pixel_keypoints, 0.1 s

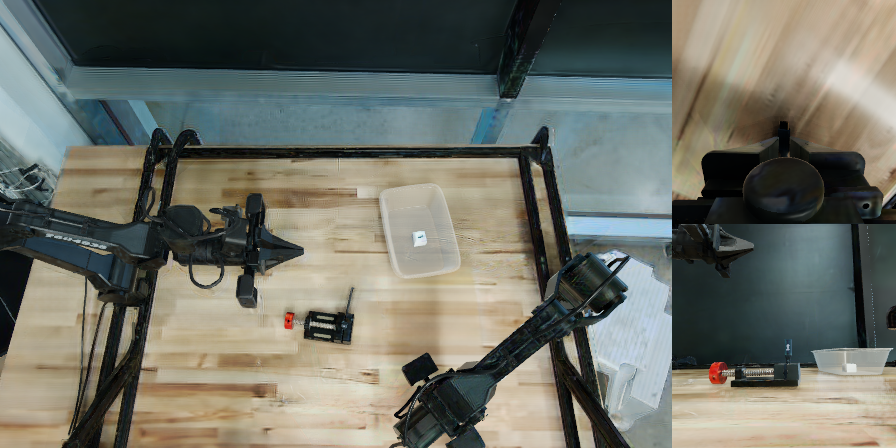R 195 360 964, 2 43 90, 48 79 -39, 10. Camera 1042, -2 -43 -90

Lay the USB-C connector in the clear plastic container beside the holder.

R610766500596767499603785501
